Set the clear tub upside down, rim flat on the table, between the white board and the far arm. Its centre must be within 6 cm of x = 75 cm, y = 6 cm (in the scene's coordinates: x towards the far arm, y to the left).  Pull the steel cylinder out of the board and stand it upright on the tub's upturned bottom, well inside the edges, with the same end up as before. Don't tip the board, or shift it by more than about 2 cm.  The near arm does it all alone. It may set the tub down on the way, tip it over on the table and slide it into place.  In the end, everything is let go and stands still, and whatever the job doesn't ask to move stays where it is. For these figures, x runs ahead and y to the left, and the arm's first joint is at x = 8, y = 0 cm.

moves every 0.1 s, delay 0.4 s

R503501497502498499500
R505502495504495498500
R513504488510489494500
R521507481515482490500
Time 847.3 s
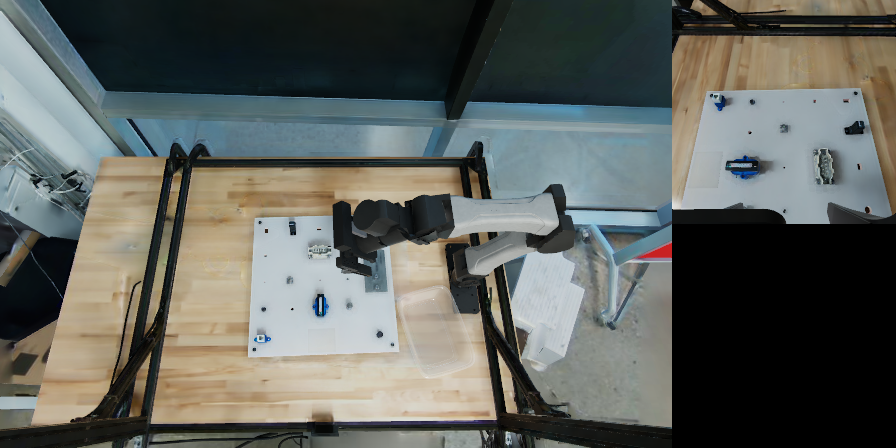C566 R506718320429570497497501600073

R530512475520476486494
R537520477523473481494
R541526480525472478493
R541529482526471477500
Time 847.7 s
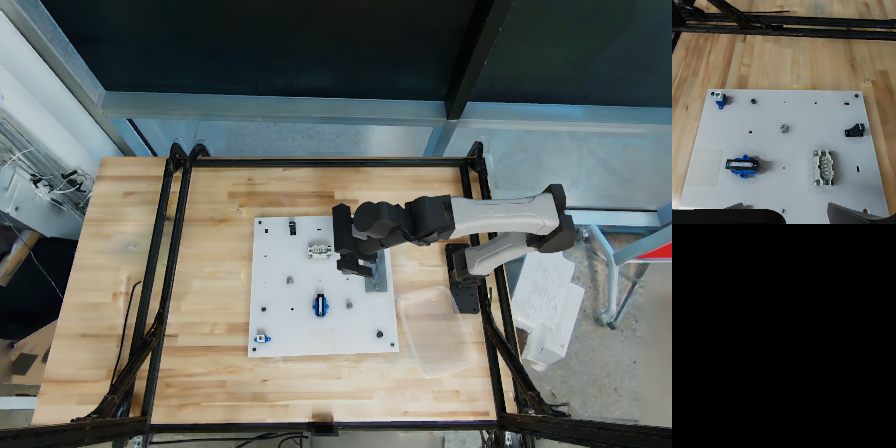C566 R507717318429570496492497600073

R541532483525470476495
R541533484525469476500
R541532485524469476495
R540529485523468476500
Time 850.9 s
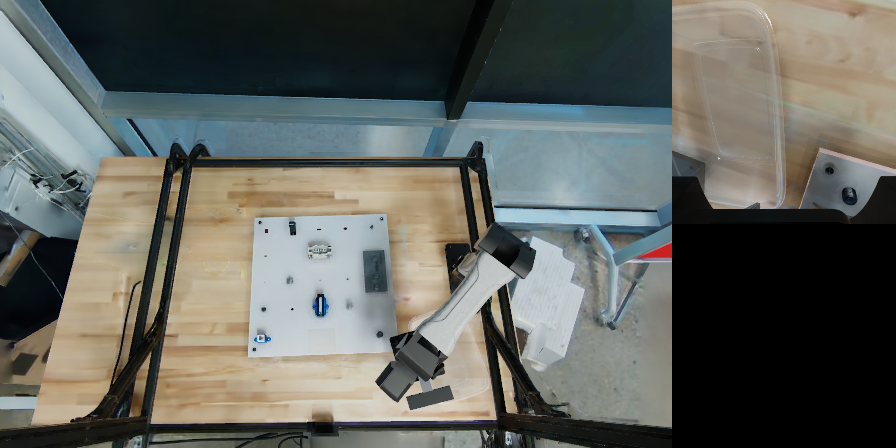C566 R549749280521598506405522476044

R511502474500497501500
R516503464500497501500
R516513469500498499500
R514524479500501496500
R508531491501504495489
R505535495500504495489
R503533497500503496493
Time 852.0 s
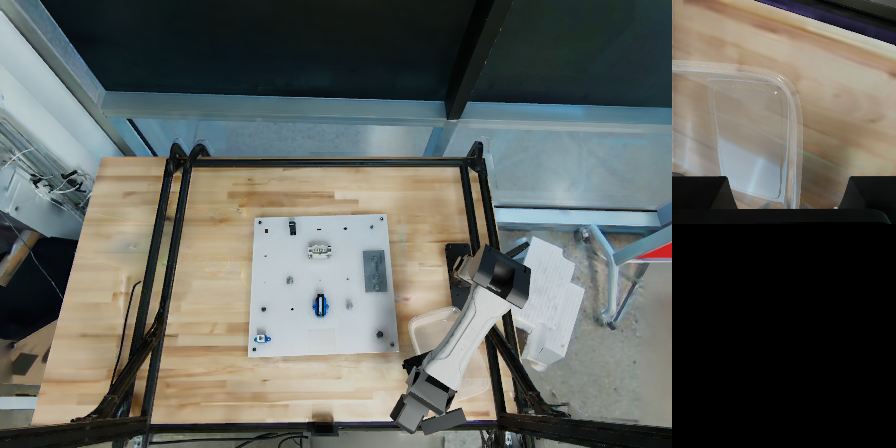C566 R557758270528595513409530470030

R497507498498502501500
R497506499
R497506499
R498506500
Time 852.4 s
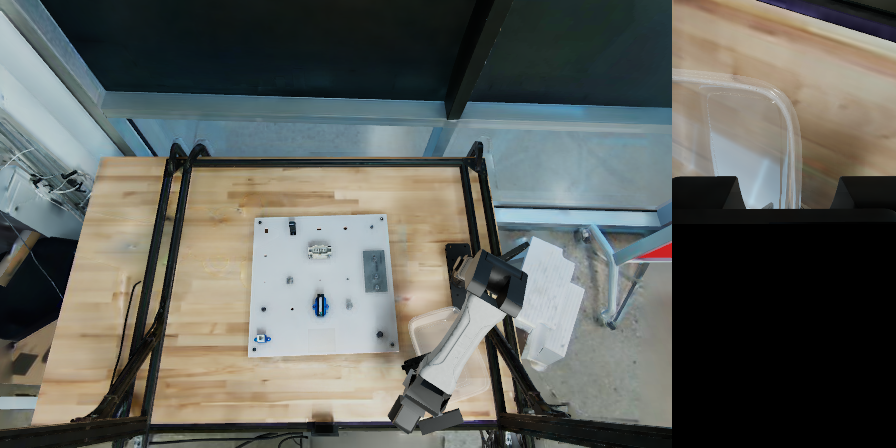C566 R557762269530594512410533471022

R498504500499502501476
R498502500500502501476
R499500500500501501489
R498500500500500501495
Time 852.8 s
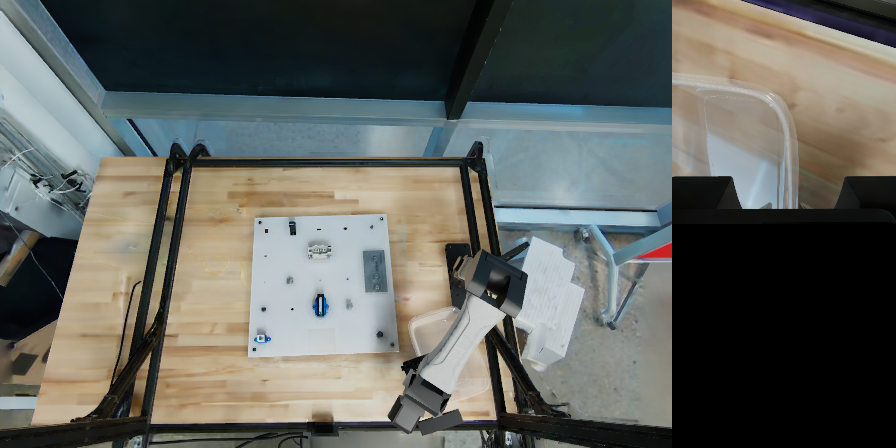C566 R557763269530595511410532471024

R499500500500500501495
R499500500500500501495
hold
hold
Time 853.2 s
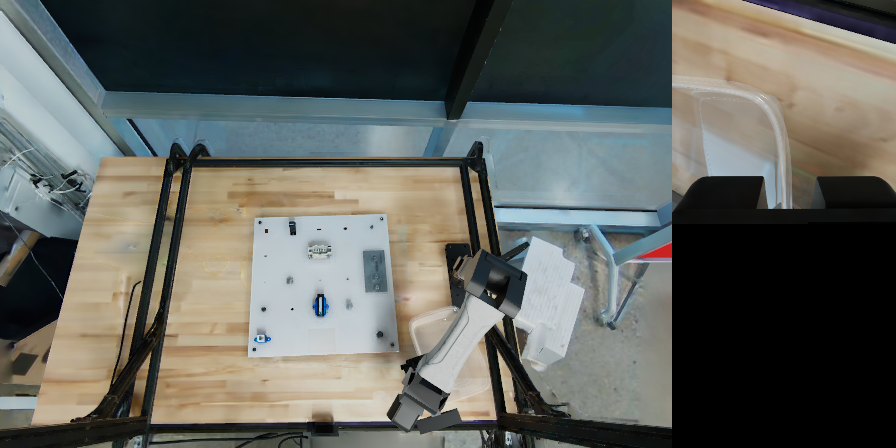C566 R557764269530595511410532472005

R496495498
R494490497
R487477494
R481465491
R477455491499499504495
R480450499501498504496
R489458508504497503496
R494465512505497502496
R500476514505497500496
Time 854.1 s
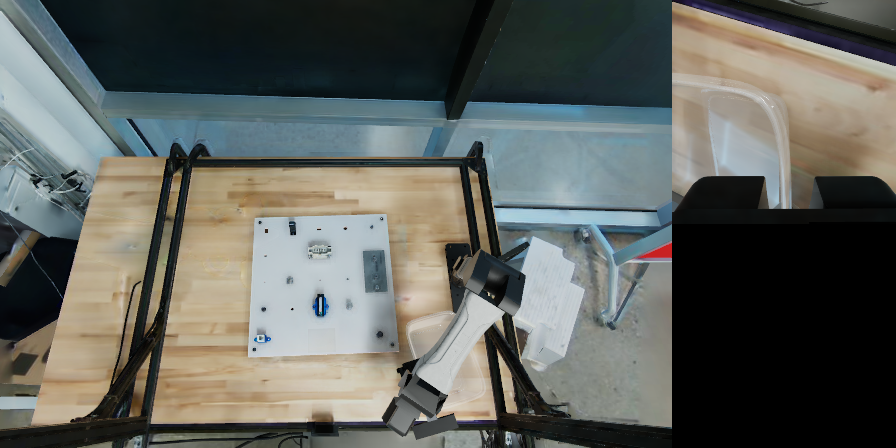C566 R553759265528596506408528473005

R502481513505497499496
R502484510503498499496
R501485508502498500496
R500486507
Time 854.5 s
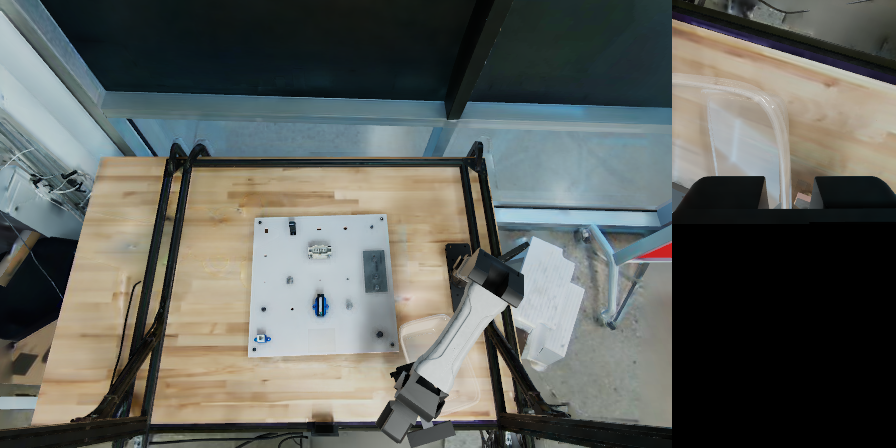C566 R547750263523597505407523473005

R500486506
R501487506
R501489504
R501493504
